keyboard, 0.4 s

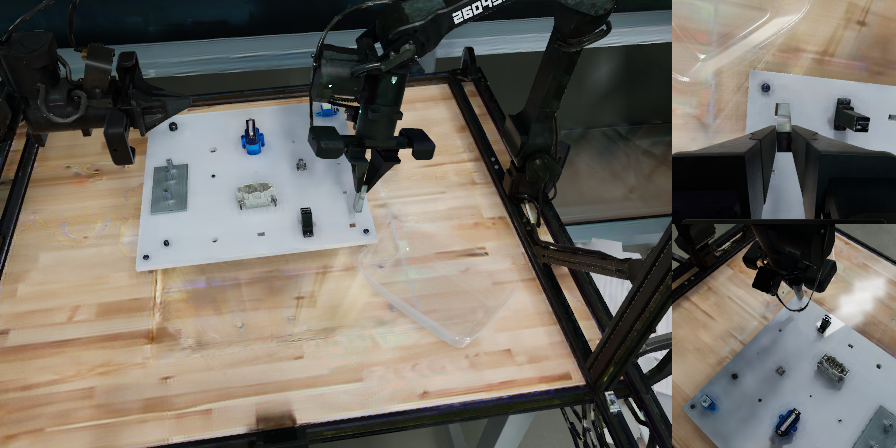R 39 646 670, -18 96 -23, -94 -23 -25, 10. Camera 759, 0 74 67, 100 0 0

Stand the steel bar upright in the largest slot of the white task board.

> a1 f13 w2 k2 e4 j1 x10
